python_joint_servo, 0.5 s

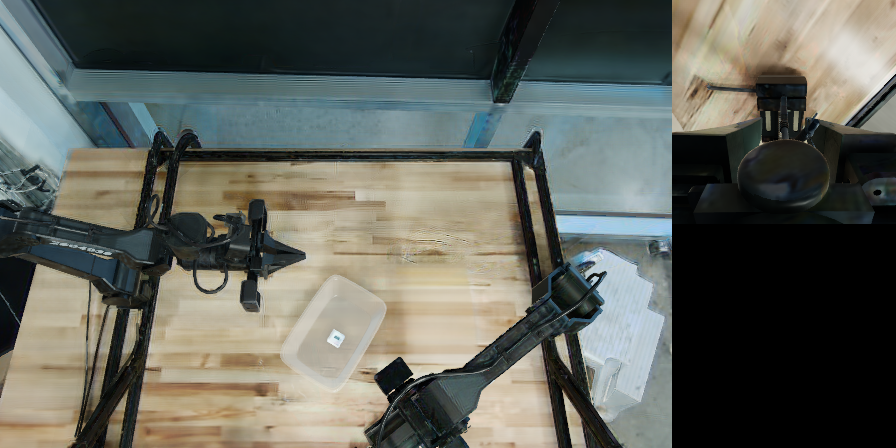R joints 37 123 107 -74 0 1, 335 248 114, 1 2 -100, -59 81 1, 36. Camera 474 298 1051, 1 -42 -91, -100 -1 0
arm.servo_j([0.639, 2.143, 1.872, -1.285, 0.000, 0.013])
arm.gripper.move(0.036)

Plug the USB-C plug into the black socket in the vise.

arm.servo_j([0.641, 1.703, 1.516, -1.068, 0.003, 0.013])
